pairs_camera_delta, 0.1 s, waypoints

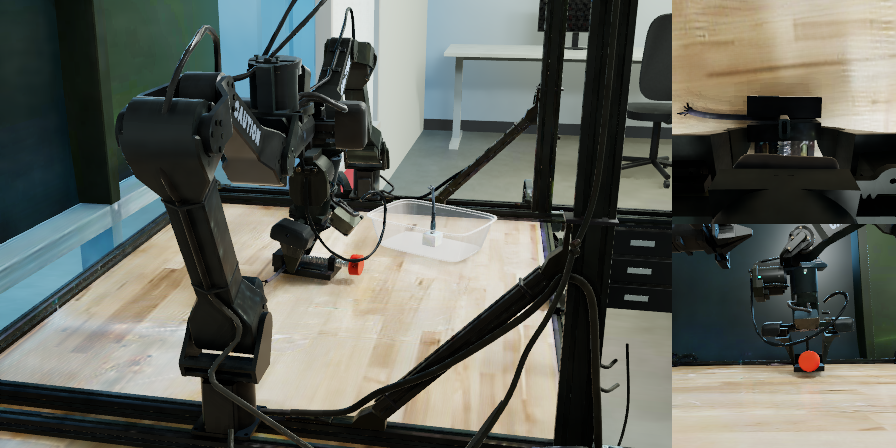R -62 57 1361, -23 89 40, 32 -32 89, 59. Camera 489, 0 -95 -30

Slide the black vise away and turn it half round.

position x=-5 y=+12 z=-22 rotation rx=+0.0 ry=-21.1 rz=-6.1 grip=-5
